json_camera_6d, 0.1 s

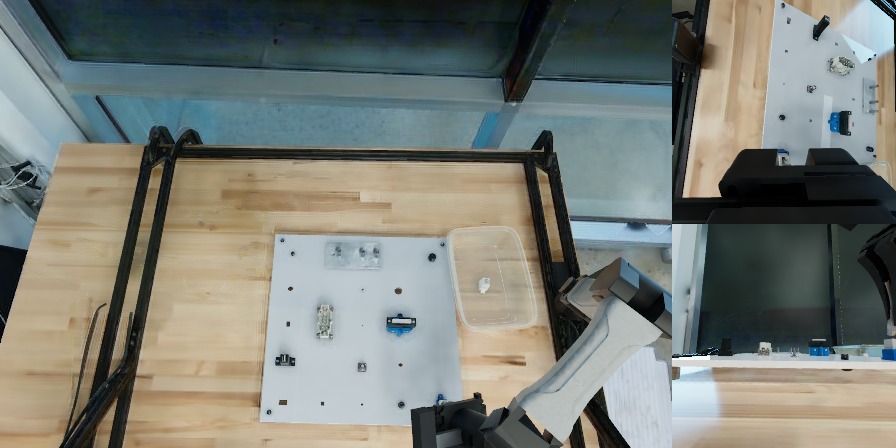R 205 324 862, -39 9 92, -6 -100 7, 7. Camera 1009, 1 -42 -91
{"arm": {"position": [0.205, 0.324, 0.862], "rotation": [-0.919, 0.026, -0.394, -0.060, -0.995, 0.075], "gripper": 0.007}}

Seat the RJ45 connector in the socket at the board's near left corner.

{"arm": {"position": [0.205, 0.327, 0.868], "rotation": [-0.924, 0.038, -0.380, -0.066, -0.996, 0.061], "gripper": 0.000}}
